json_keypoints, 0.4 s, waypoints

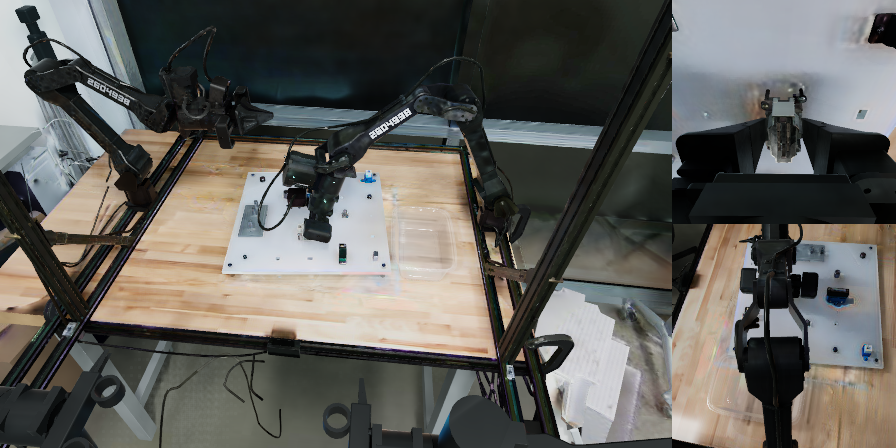R 444 91 48, 30 2 -95, -9 100 0, 31. Camera 308 821 760, 8 -73 -68, -99 -11 0
{"arm": {"points": [408.0, 88.2, 162.3, 446.6, 65.6, 48.0, 441.9, 116.5, 47.8]}}

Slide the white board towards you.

{"arm": {"points": [404.6, 88.4, 163.4, 445.6, 53.4, 49.6, 439.0, 129.2, 49.3]}}
